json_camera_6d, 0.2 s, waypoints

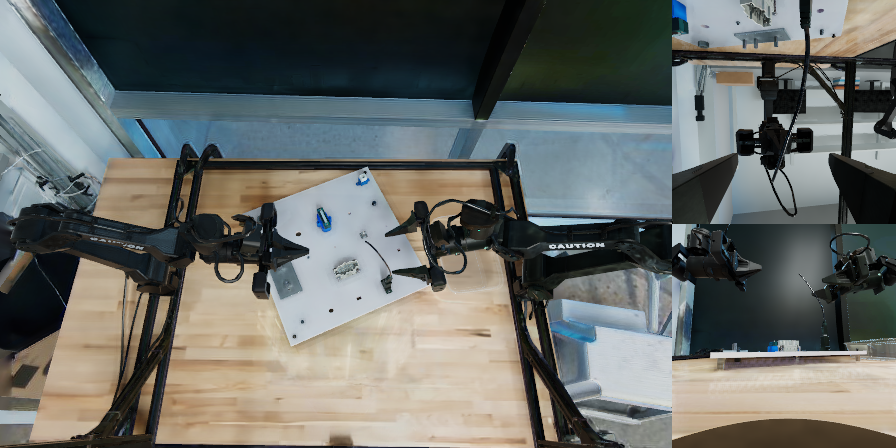R 123 61 873, -97 20 13, 13 90 -42, 80. Camera 1038, -1 -42 -91
{"arm": {"position": [0.123, 0.061, 0.873], "rotation": [0.200, 0.388, 0.900, 0.132, 0.899, -0.417], "gripper": 0.080}}

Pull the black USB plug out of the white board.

{"arm": {"position": [0.158, 0.080, 0.924], "rotation": [0.320, 0.318, 0.893, 0.277, 0.870, -0.409], "gripper": 0.080}}
